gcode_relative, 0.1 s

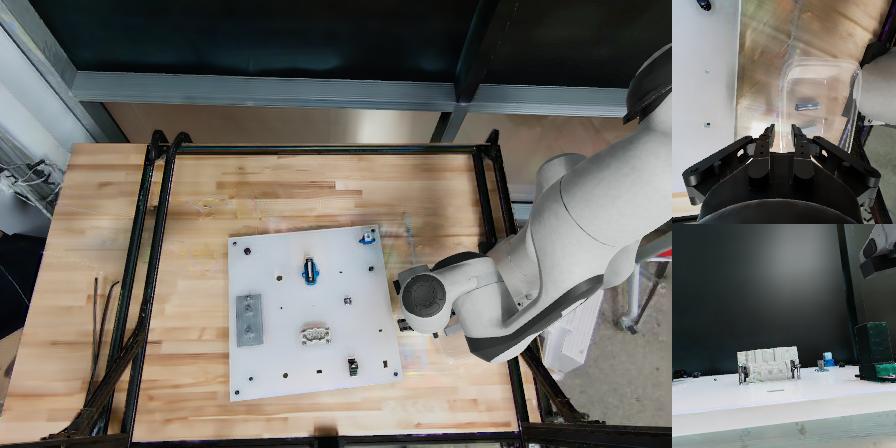R 224 128 63, -26 -6 -96, -93 -24 27, 27. Camera 476 314 1041, -4 -40 -91, -100 2 4

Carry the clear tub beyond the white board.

G91 G1 X-0.3 Y-0.2 Z-0.8 A-0.1 B0.1 C0.0 S16.6
